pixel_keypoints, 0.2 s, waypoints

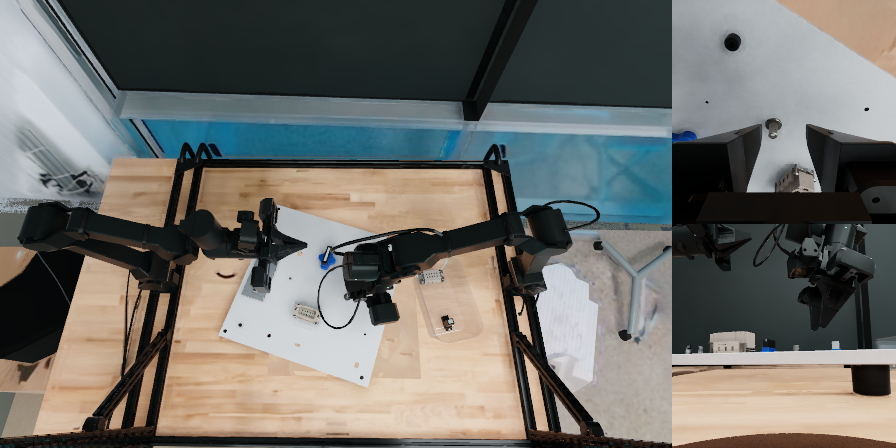R 73 165 960, -27 46 85, 20 89 -41, 35. Camera 1027, 0 -42 -91

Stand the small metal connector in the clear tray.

R533574517513580517520617514
